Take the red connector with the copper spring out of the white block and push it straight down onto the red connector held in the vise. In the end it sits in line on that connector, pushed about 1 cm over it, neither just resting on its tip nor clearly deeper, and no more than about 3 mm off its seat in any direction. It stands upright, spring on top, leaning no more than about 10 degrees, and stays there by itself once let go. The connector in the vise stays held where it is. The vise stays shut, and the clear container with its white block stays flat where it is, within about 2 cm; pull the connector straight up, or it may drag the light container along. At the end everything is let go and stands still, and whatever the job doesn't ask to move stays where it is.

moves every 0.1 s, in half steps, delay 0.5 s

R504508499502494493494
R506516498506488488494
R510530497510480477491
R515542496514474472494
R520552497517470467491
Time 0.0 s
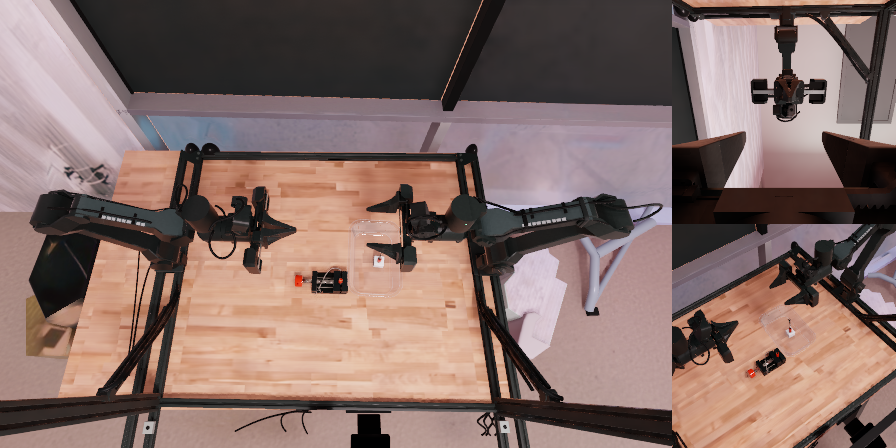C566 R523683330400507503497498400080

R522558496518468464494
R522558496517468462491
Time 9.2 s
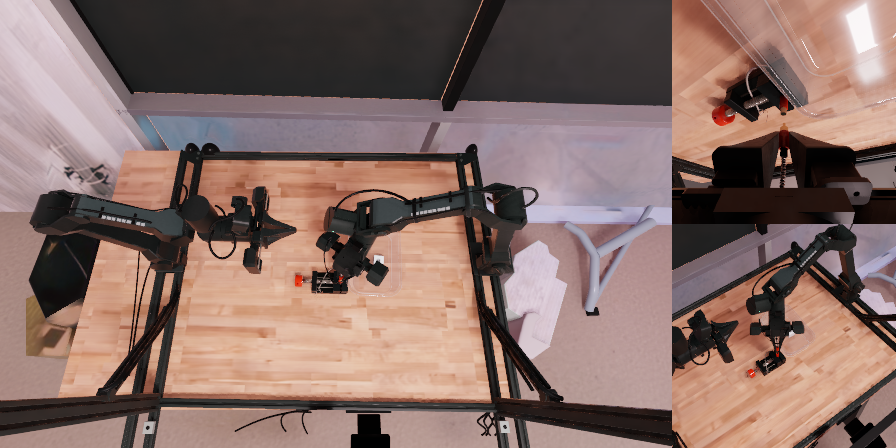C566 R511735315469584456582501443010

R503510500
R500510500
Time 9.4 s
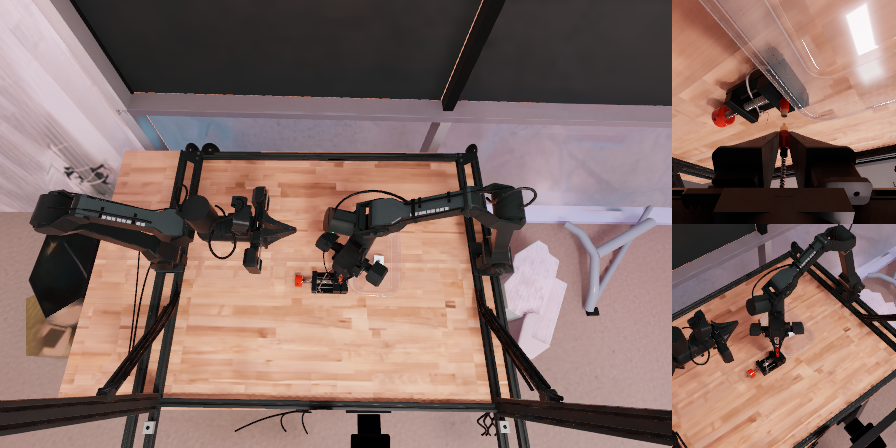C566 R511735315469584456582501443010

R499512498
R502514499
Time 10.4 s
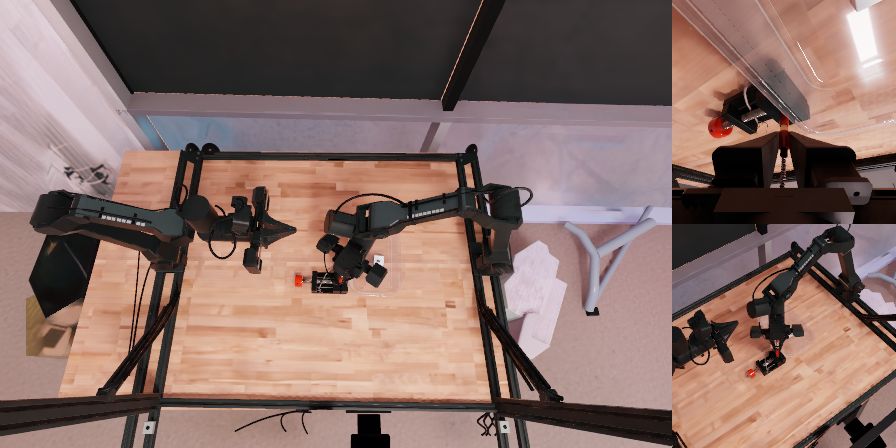C566 R511740316468584455582501443010

R501502502500500500512
hold
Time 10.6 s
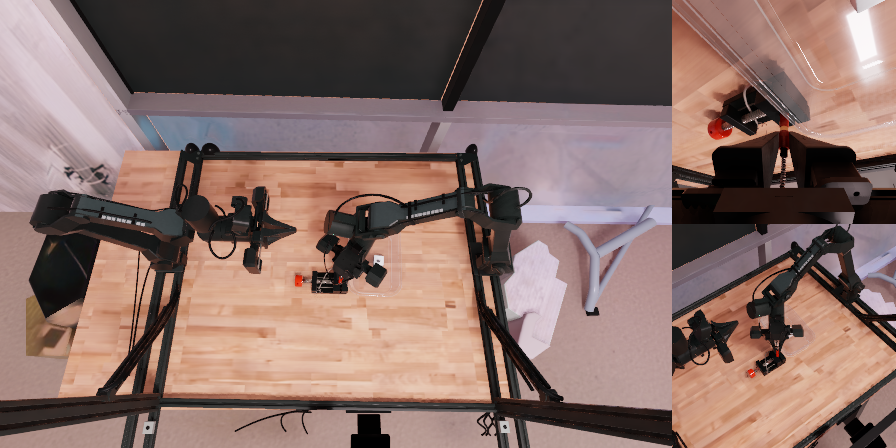C566 R511740316468584455582501443010

hold
hold
hold
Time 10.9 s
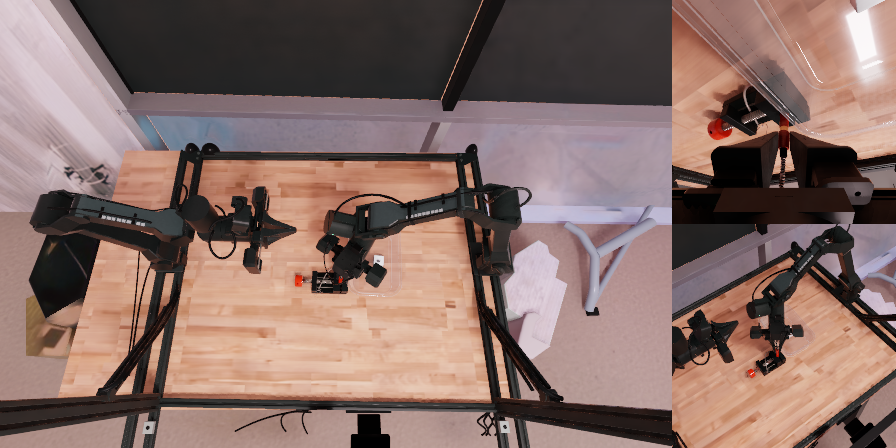C566 R511740316469584455582500443017

R502490506
R507480510
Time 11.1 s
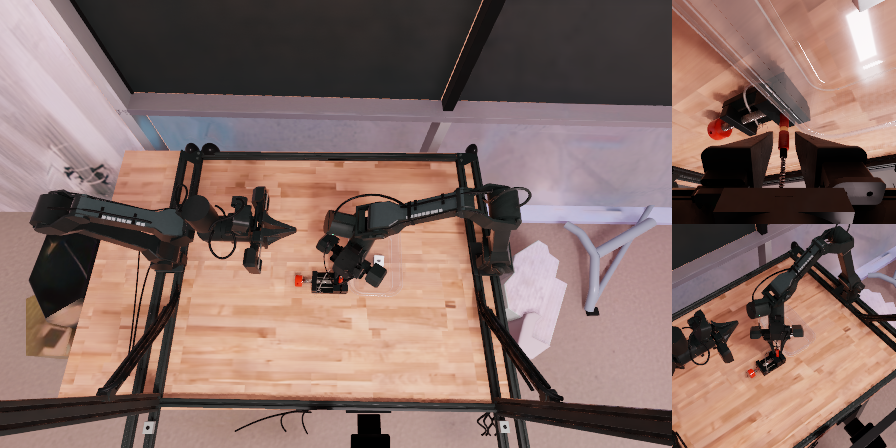C566 R511740316469584455582500443023

R516460521500500500509
R521446527498500501509
R527430535500500503510
R530420540501500502505
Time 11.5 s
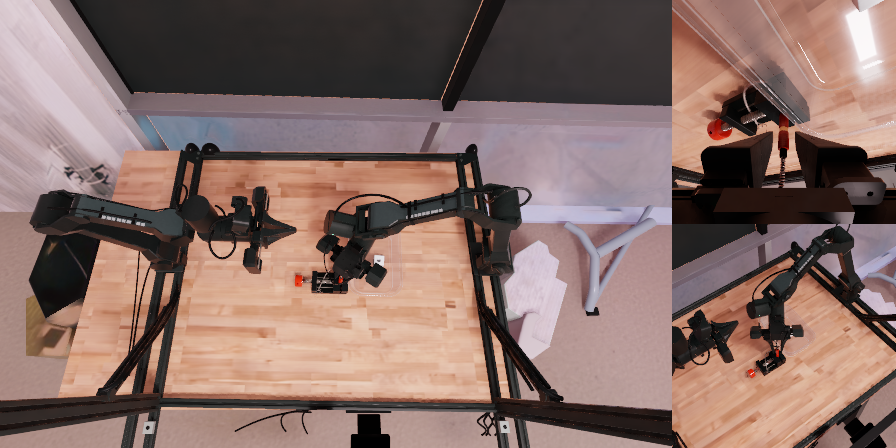C566 R512740316469584455582500443023

R525432533
R519448525
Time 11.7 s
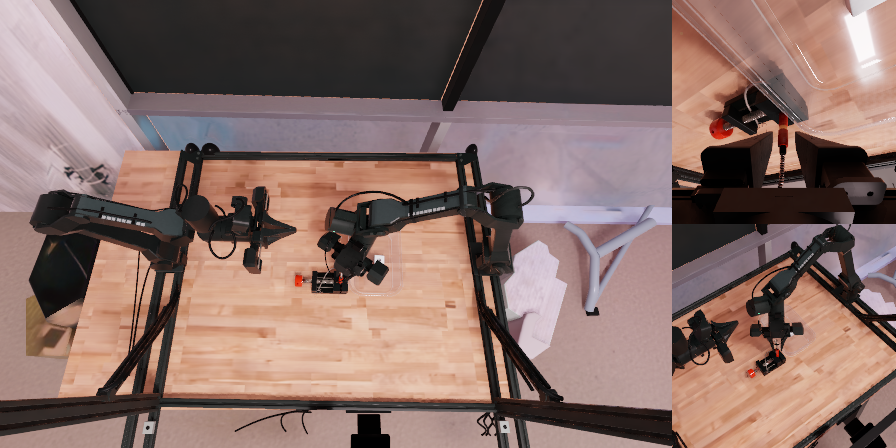C566 R513737318469584455582500443027

R510476513
R502492503
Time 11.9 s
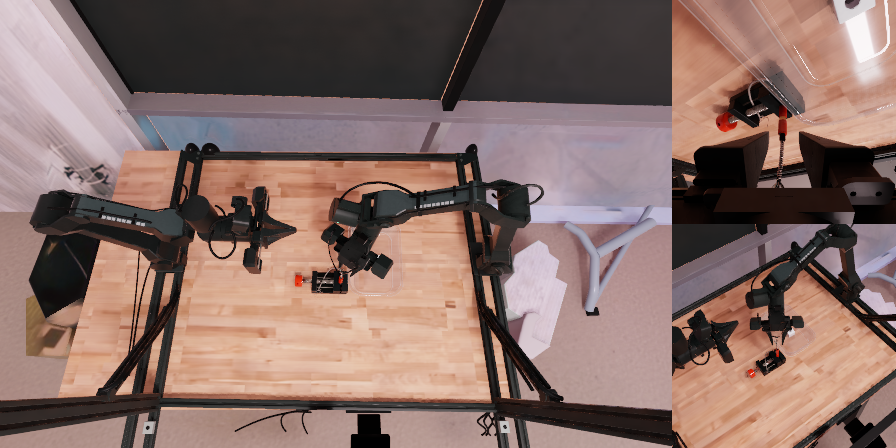C566 R516730321469584455582500443033

hold
hold
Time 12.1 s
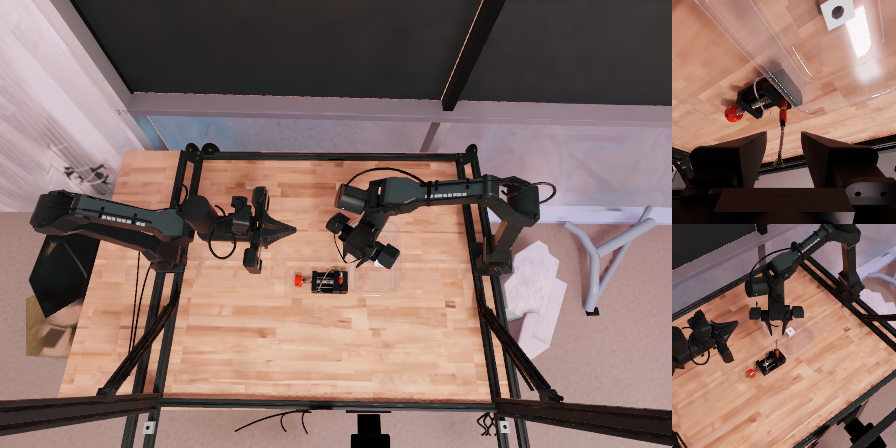C566 R518724324469584455582500443036

hold
hold
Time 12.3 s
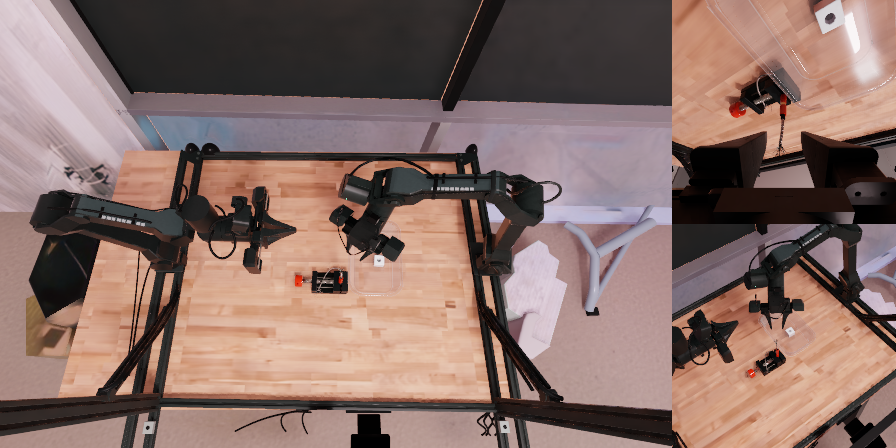C566 R520719327469584455582500443036

hold
hold
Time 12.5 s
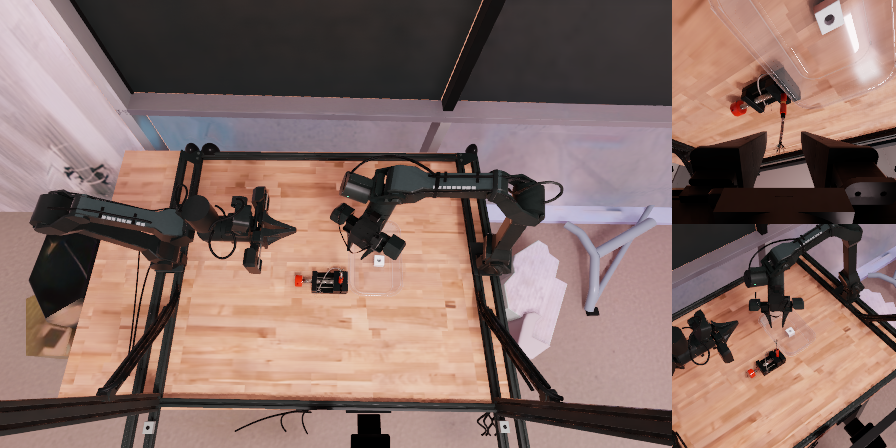C566 R520719327468584455582501443036

hold
hold
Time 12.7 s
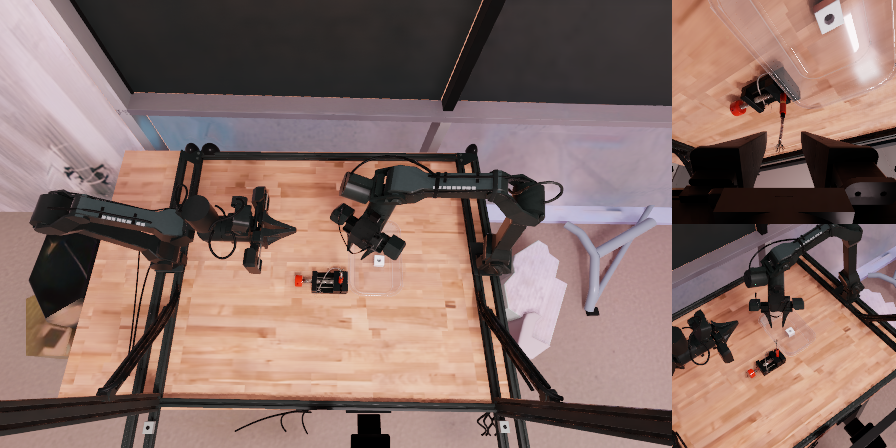C566 R520719327468584455582501443036

hold
hold
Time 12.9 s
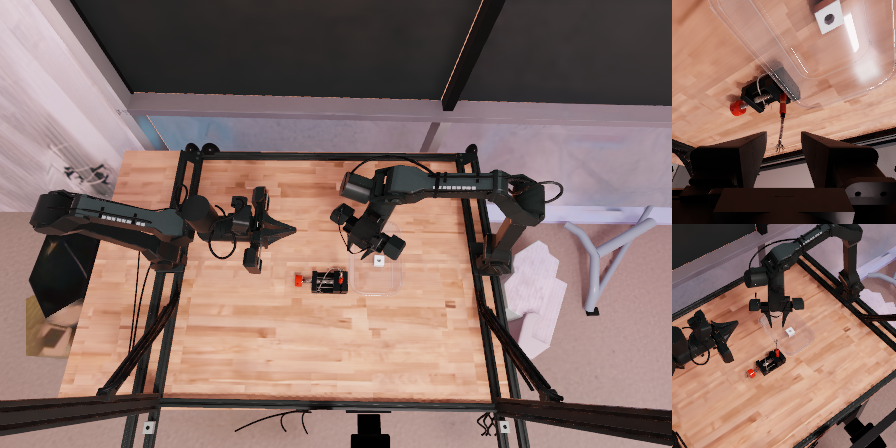C566 R520719327468584455582501443036

hold
hold
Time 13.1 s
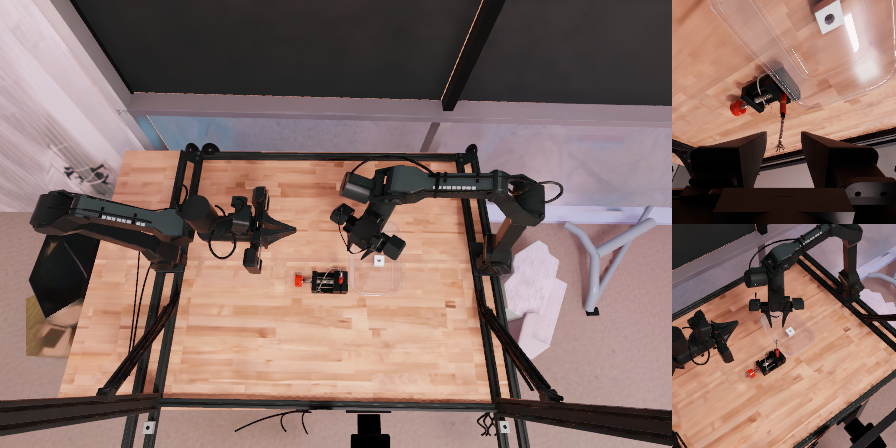C566 R520719327468584455582501443036

hold
hold
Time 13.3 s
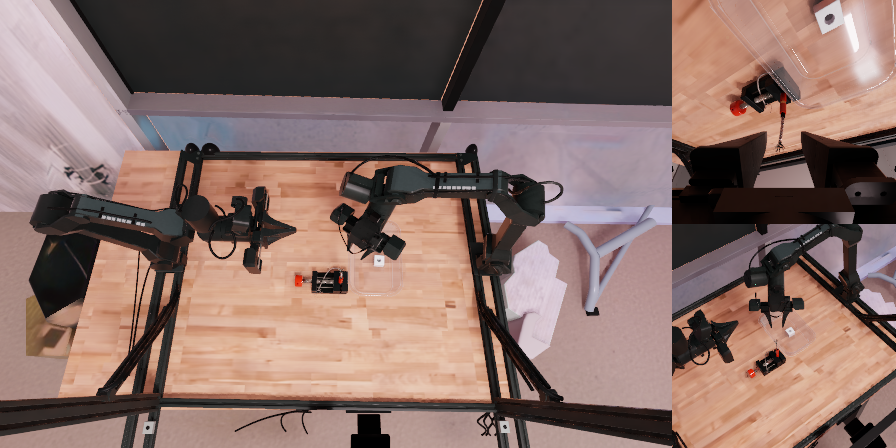C566 R520719327468584455582501443036

done
